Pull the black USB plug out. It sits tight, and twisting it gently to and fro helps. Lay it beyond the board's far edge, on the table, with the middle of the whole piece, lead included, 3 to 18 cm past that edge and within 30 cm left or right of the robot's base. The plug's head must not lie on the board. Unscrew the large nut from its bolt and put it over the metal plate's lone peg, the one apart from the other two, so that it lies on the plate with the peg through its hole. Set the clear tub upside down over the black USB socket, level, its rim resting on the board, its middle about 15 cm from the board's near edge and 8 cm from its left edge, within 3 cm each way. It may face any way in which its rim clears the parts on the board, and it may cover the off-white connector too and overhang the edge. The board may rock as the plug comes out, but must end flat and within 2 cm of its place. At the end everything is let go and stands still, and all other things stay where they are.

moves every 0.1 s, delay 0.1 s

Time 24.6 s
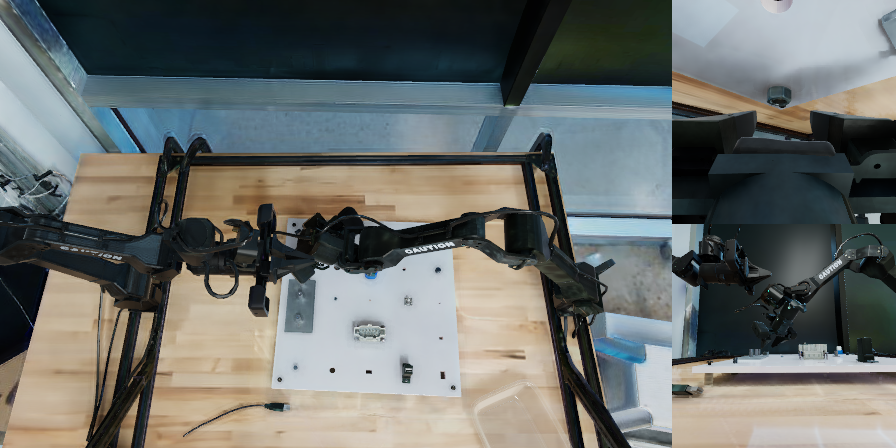C565 R480745361449568554428501431048

R496501506
R496500505
R496500504500501500500
R496500505
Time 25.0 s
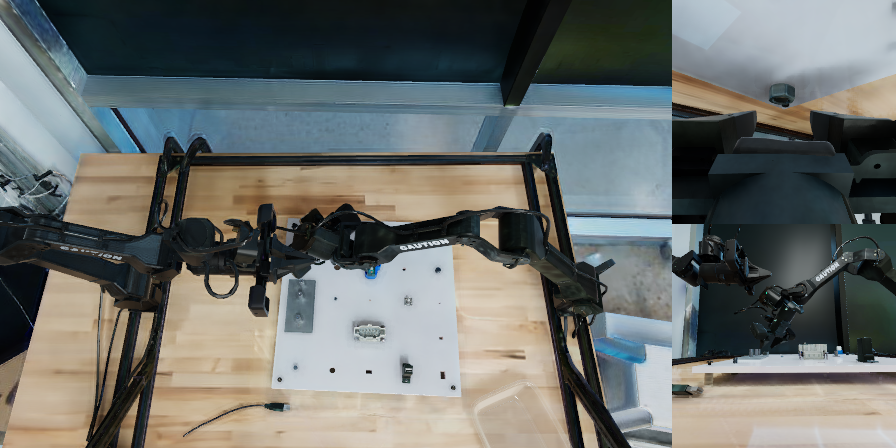C565 R479745363451568554427501432048

R497499504500502500500
R499499503
hold
hold
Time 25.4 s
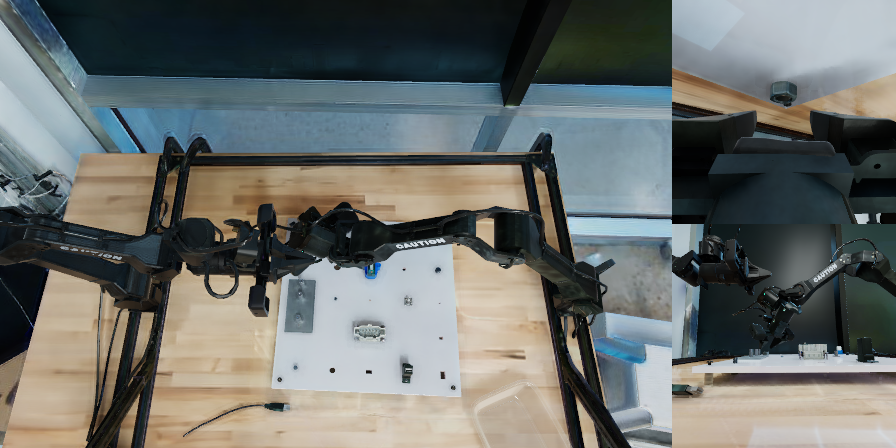C565 R478746365452568555426501433048

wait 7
R500502500
R500505499
R500507500
R500505500
R500505500
